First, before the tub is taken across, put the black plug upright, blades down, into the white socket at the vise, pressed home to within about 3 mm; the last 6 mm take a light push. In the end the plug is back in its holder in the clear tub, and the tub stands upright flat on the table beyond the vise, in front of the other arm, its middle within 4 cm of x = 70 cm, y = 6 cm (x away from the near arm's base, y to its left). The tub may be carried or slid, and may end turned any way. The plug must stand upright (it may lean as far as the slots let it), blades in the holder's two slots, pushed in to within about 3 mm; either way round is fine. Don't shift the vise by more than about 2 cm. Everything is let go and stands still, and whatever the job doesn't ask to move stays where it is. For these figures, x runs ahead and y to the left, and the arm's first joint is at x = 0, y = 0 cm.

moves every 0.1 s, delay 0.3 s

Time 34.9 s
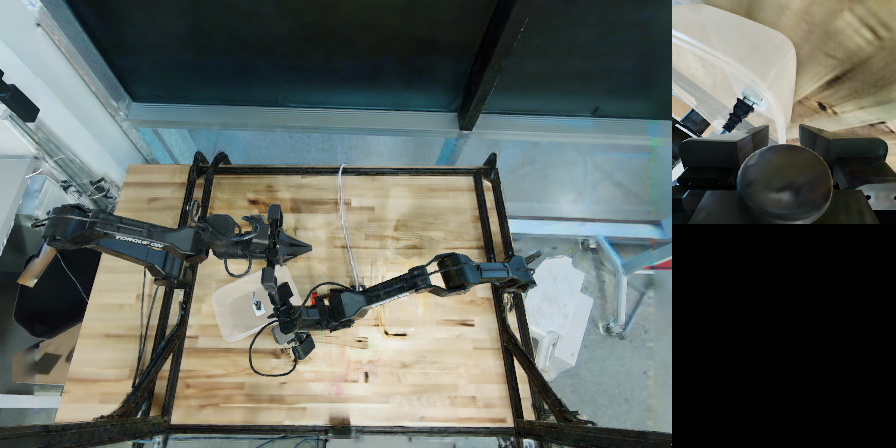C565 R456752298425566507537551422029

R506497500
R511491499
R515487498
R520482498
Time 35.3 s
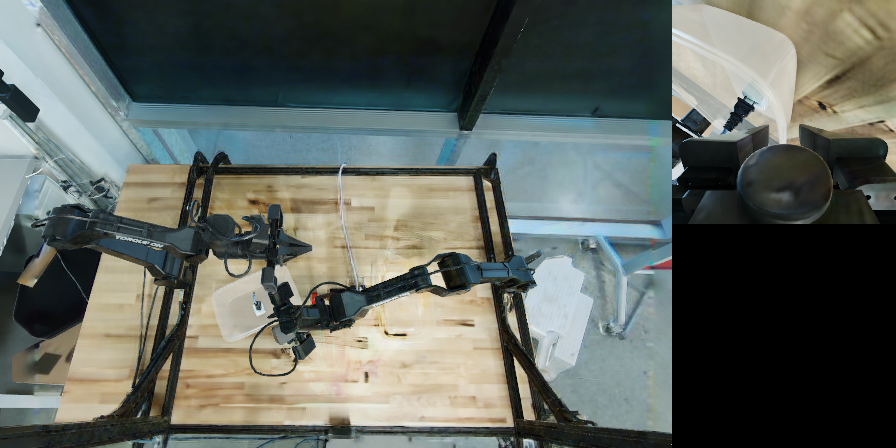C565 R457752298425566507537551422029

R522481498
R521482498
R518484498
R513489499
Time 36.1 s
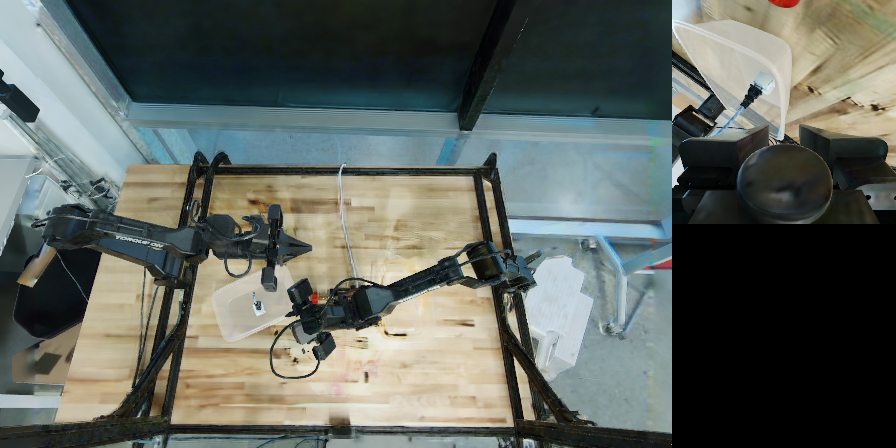C565 R469740296425565507537551422029

hold
hold
hold
hold
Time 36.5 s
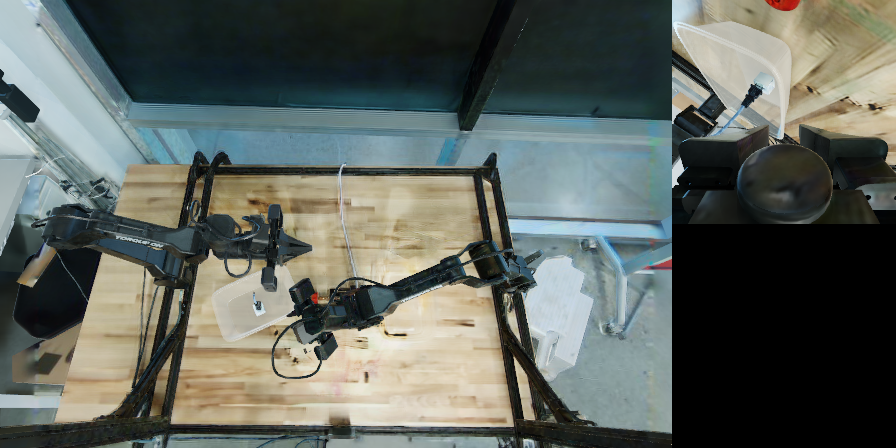C565 R470740296425565507537551422029

hold
hold
hold
hold
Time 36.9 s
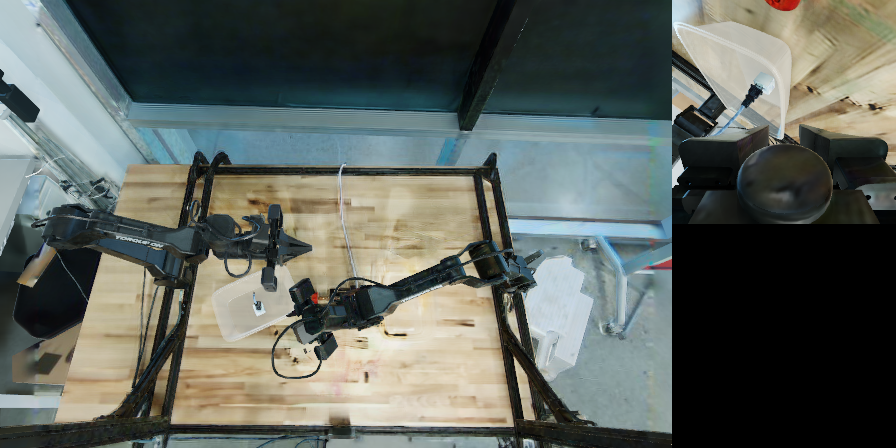C565 R470740296425565507537551422029

hold
hold
hold
hold
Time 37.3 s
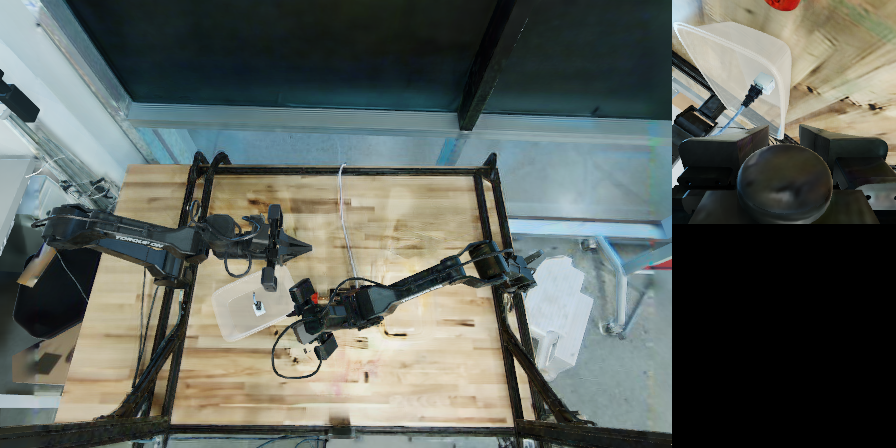C565 R470740296425565507537551422029

done
